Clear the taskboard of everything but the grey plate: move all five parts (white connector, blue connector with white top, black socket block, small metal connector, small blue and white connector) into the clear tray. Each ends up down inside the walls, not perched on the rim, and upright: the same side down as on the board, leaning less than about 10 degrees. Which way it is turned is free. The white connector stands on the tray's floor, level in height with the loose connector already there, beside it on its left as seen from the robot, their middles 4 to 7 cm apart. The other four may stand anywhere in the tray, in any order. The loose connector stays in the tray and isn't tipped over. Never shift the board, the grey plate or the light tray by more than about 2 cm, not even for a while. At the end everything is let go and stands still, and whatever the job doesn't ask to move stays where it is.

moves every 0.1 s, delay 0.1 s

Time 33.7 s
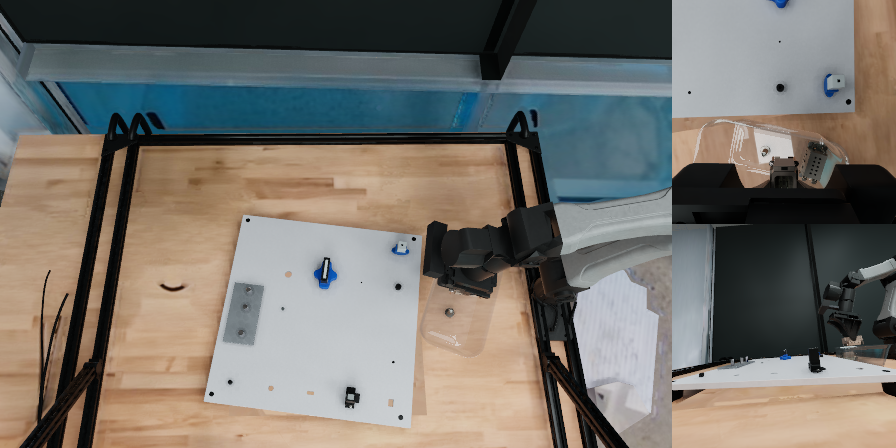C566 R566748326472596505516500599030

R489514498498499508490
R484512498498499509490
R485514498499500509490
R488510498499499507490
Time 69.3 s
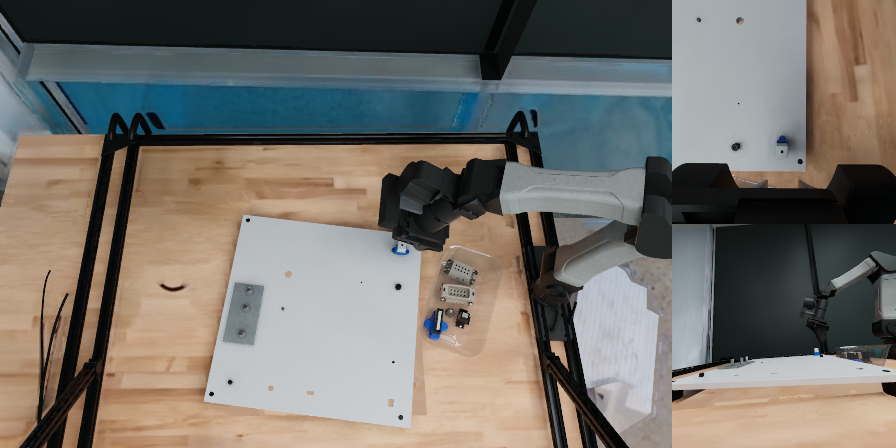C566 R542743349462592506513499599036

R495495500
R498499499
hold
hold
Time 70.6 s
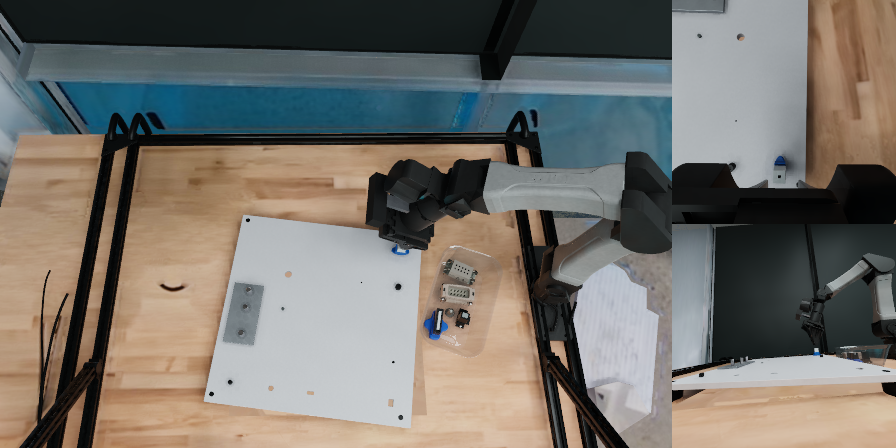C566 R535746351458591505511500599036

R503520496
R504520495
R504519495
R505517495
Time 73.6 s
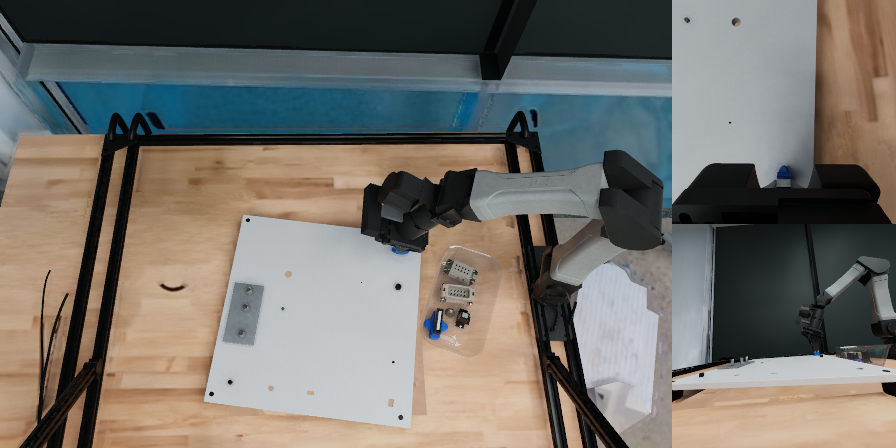C566 R535754349460592503510501600014

R516455475
R517454473502500502490
R520461473
R524474471502501499490
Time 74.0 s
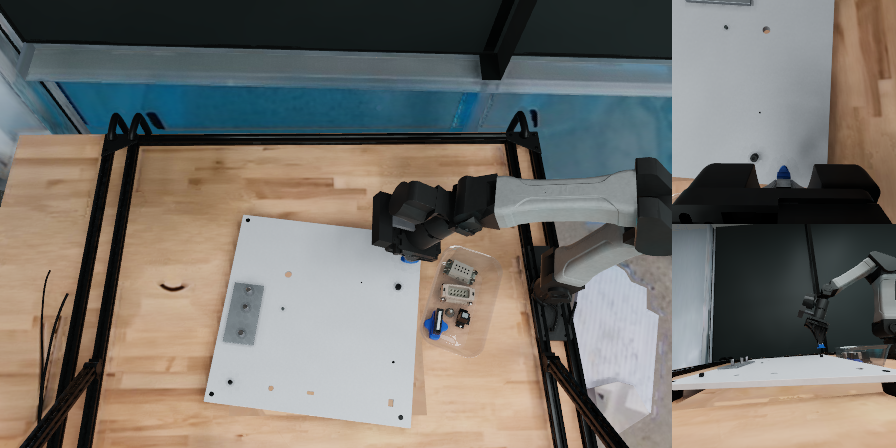C566 R539743339459591502506501600014

R526482470
R528486468502502500490
R524492479502503499490
R526497480502504498490
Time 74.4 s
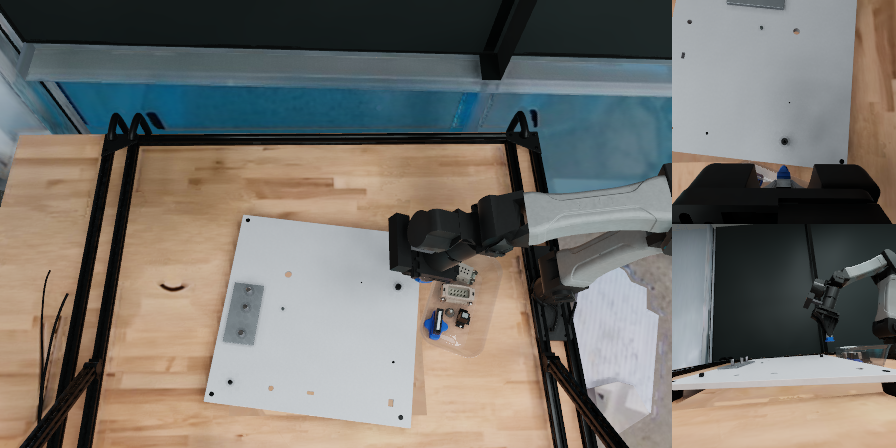C566 R544739328457590501502500600014

R526499478502504498490
R530499471502503498490
R524497479501503499490
R522499481502505500490
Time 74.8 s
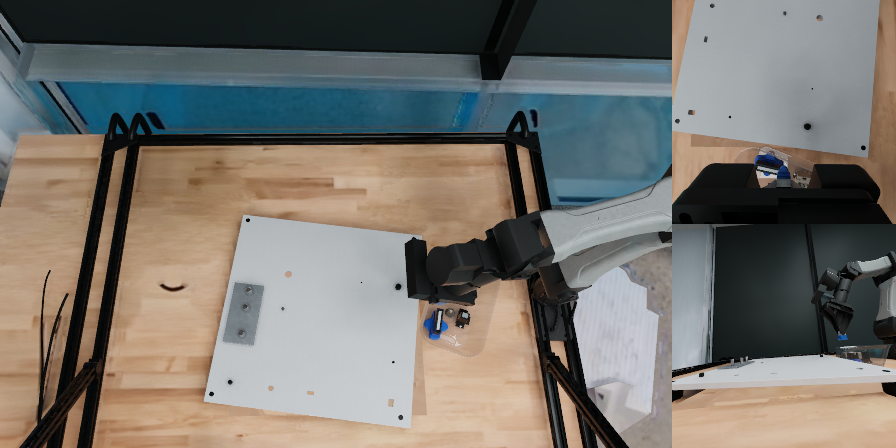C566 R551739316458591499499500600014

R523502480502505500490
R523503479502504500490
R520510483502504500490
R515516490502506501490
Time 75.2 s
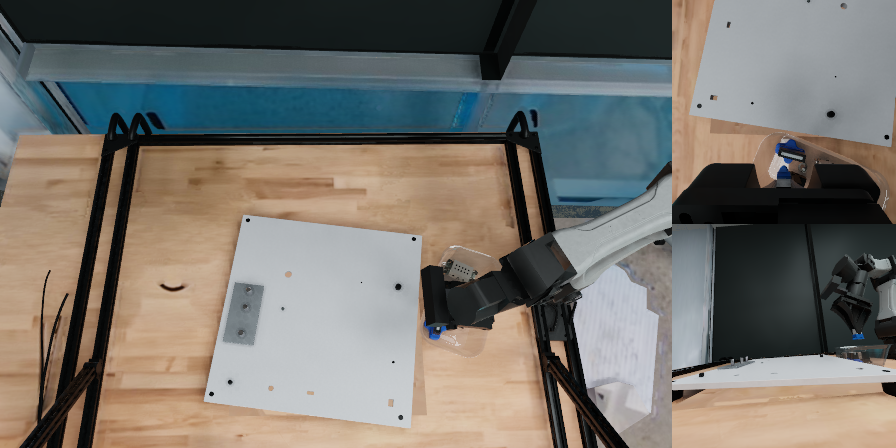C566 R557741307459591500499500600014

R509525496502506501490
R501525497500505503490
R492516498499505505490
R487513497498503507490
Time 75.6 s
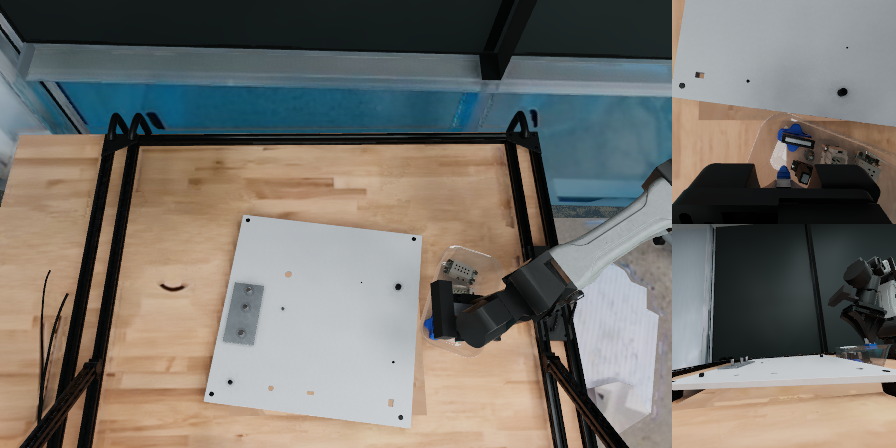C566 R563750307463593504502496600014

R486512496498502507490
R488514497499501505490
R490508497499501504490
R489506497499501505490
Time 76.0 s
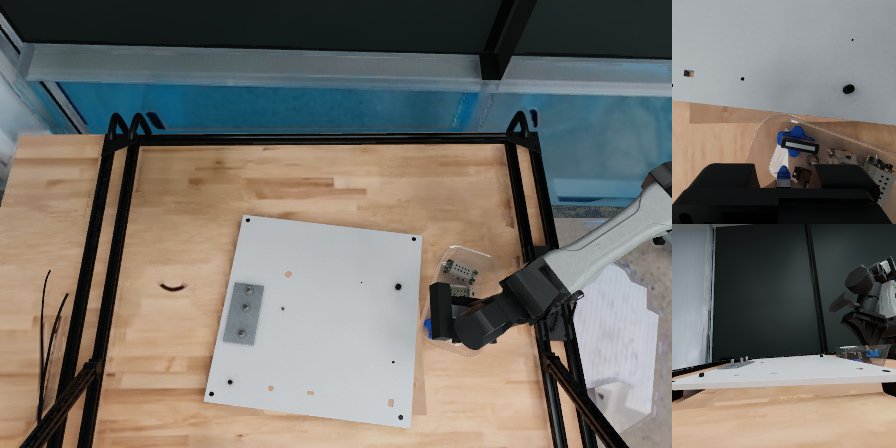C566 R562755307462592504503497600014

R489505497499501505490
R491507498500501504490
R492507499500501504490
R492505499500501504490
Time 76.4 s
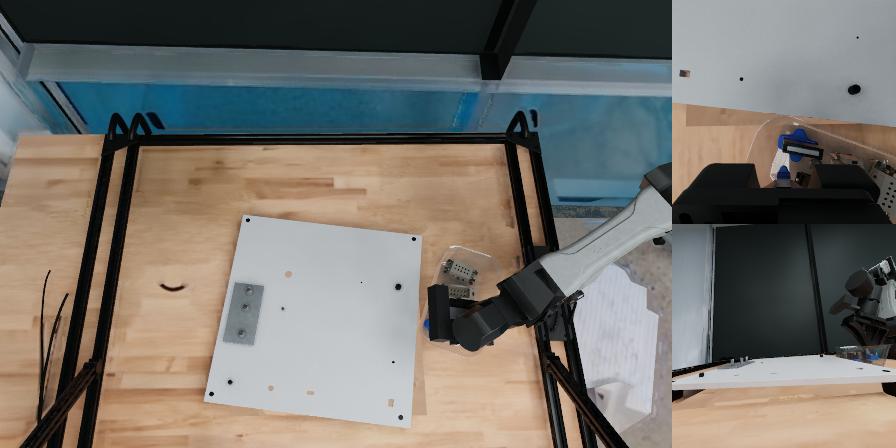C566 R561757306461592503503498600014

R493504498499500503490
R493504496497499502490
R493503496
R494502497
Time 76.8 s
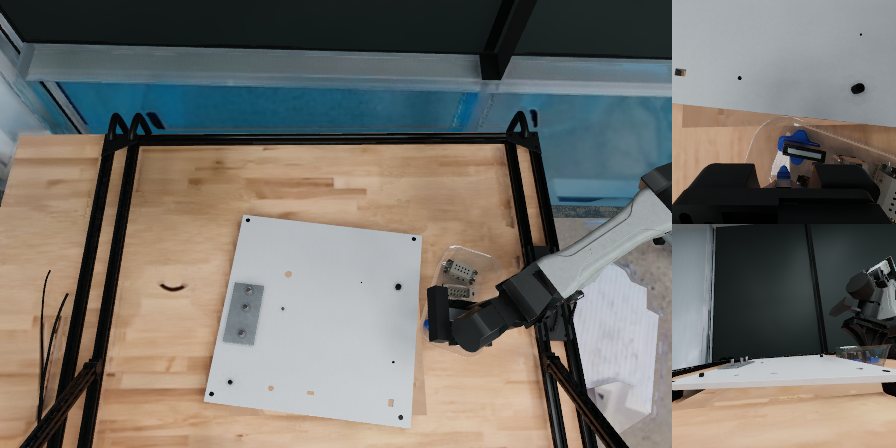C566 R561759306460592503503498600014

R495500496
R495500497
R496500497
R496500497
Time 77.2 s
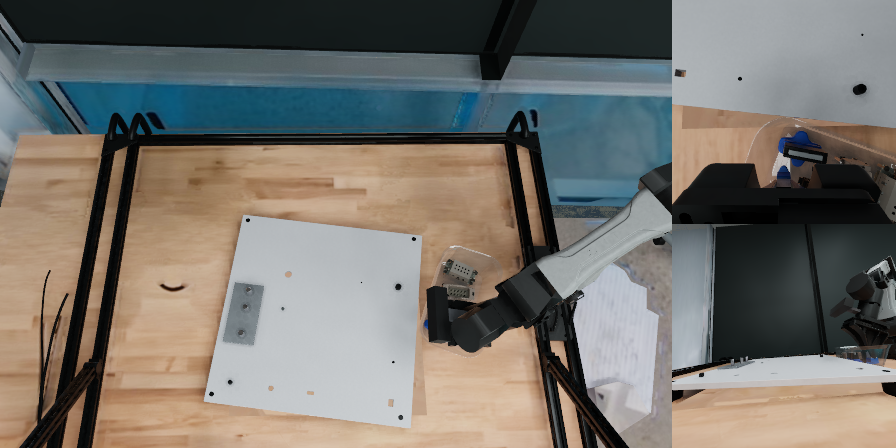C566 R561759306459591503503499600014

R496500498
R497500499
hold
hold
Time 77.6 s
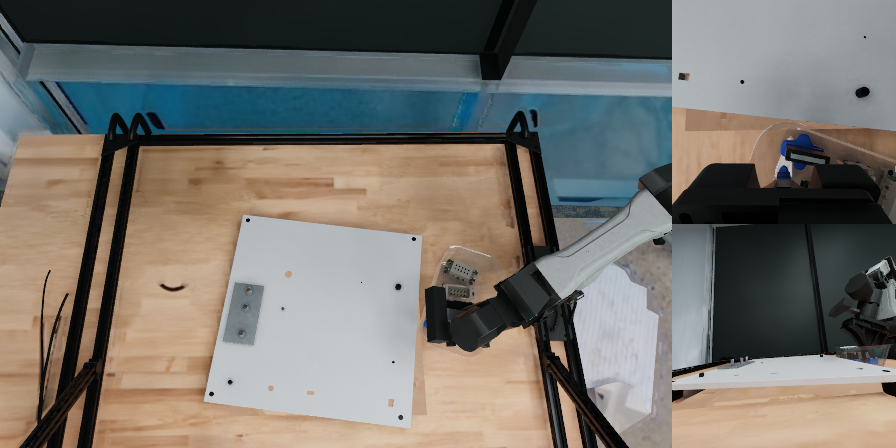C566 R560759305459591501503500600014

hold
hold
R500500501500501499514
R500499501500501499511
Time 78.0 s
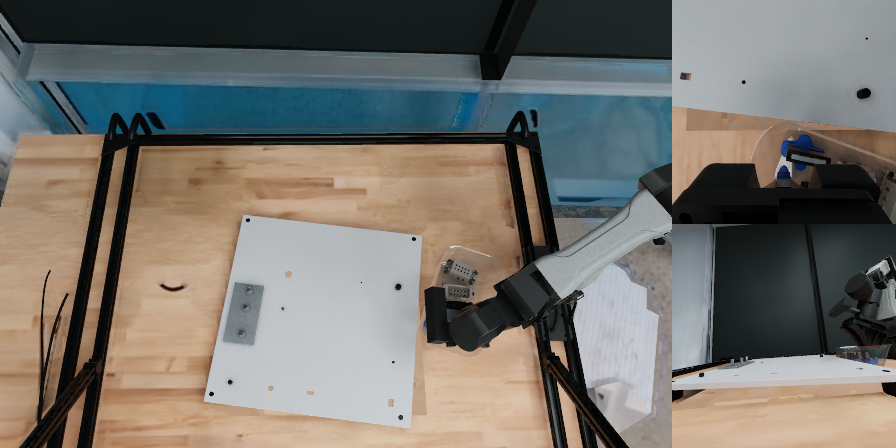C566 R560759305459591501502500600014

R500499500500501500510
R500499499500500500495
R500498499
hold
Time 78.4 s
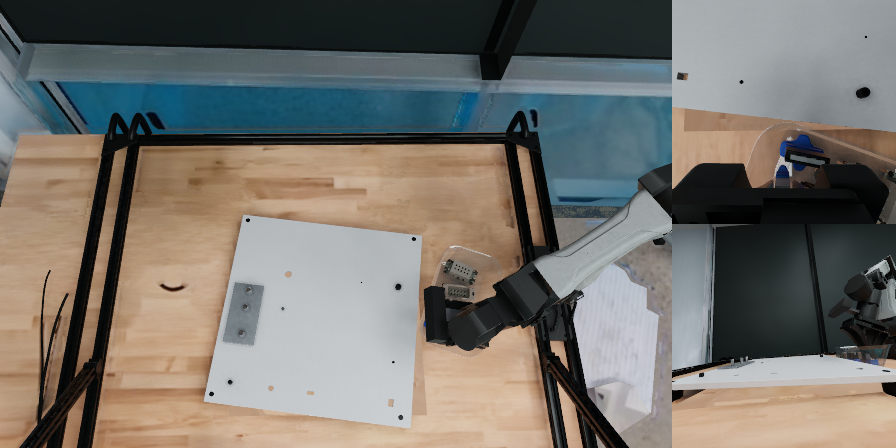C566 R560760306459591501503500600023

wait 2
R501492500
R502486500
R506471502500502499500
R509458504500504498500
R515450511499509495500
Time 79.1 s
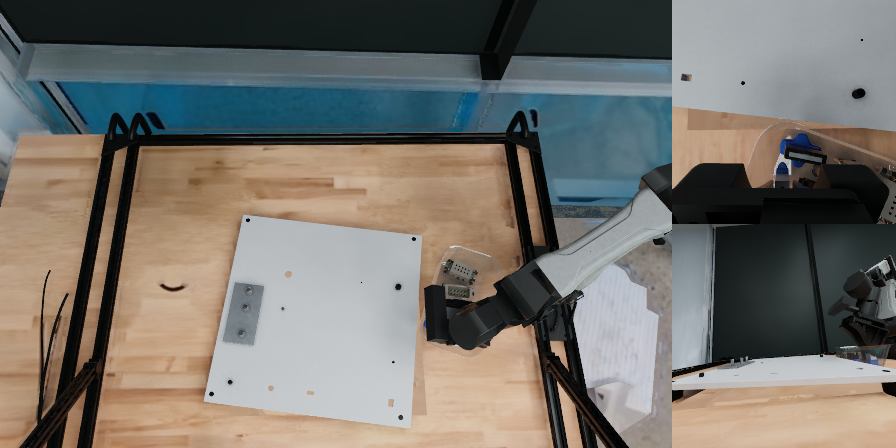C566 R560754305459591501503500600023

R522451519499514490500
R530456527499519484500
R536460533499522481500
R537465529499520481500
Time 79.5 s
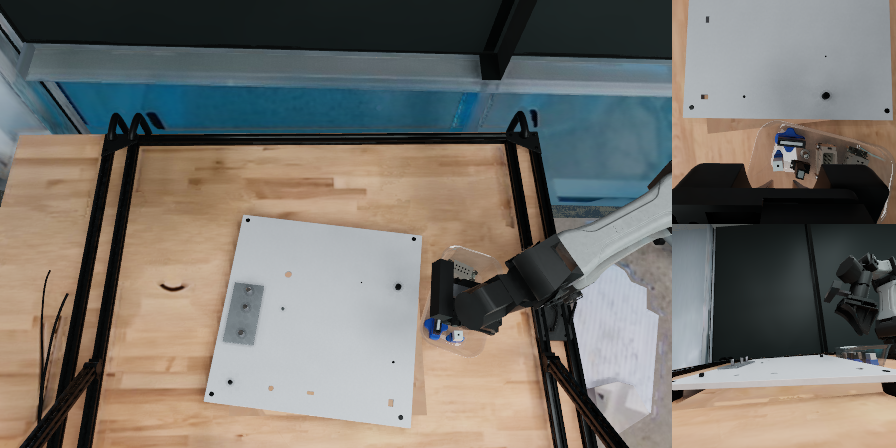C566 R561738311465594504519502598023

R536468525499518482500
R530479515499512486500
R523489508500507490500
R518497503500504493500
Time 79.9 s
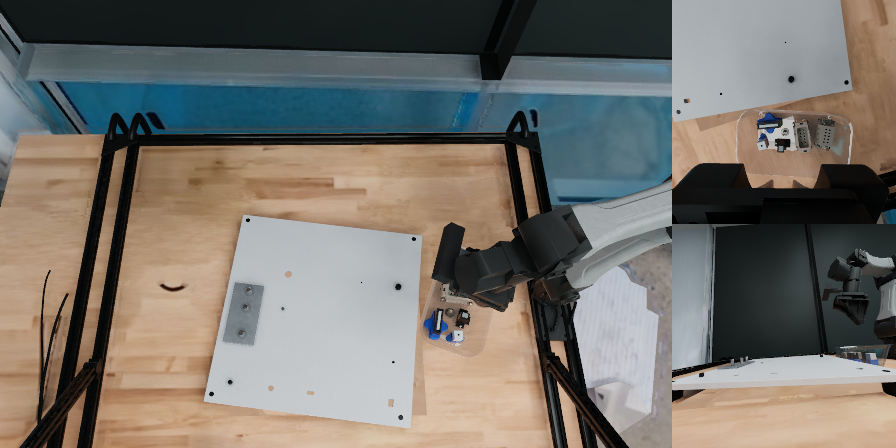C566 R568730316477597507532501595023

R512498502500503495500
R508498501500502497500
R506498501500502498500
R504498501
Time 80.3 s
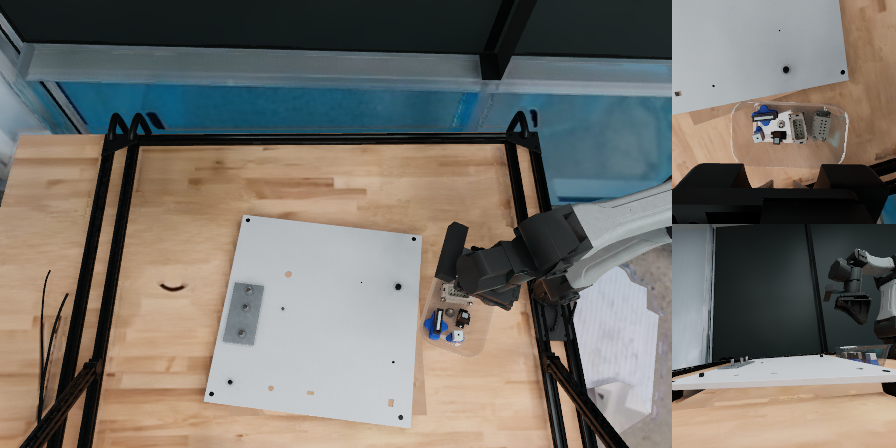C566 R570730316480598508533499594023

R502498500
R500498500
R499498500
hold
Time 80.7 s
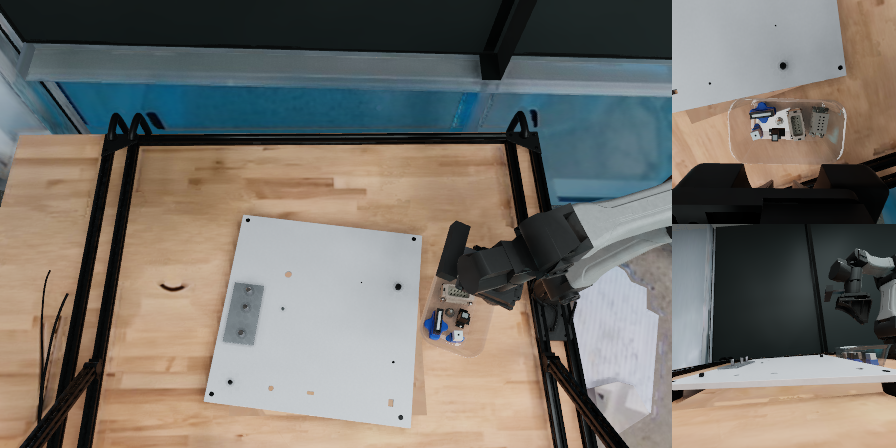C566 R571730317481598508534499594023

hold
hold
hold
hold
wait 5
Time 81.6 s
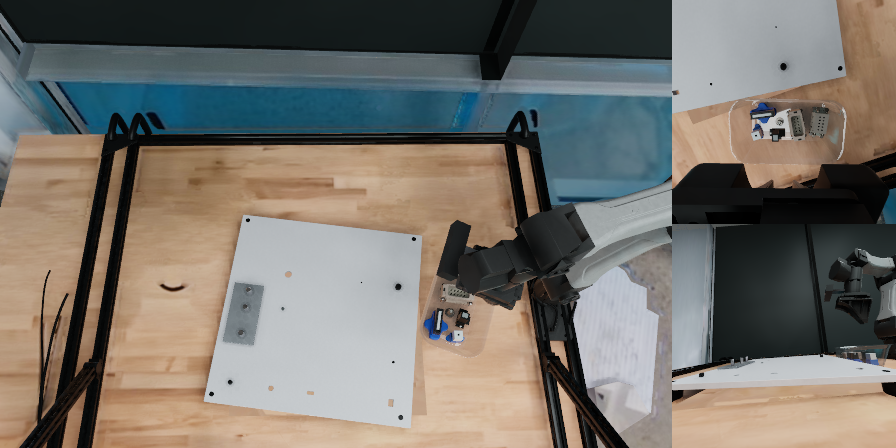C566 R571730316481598508534499594023

hold
hold
hold
hold
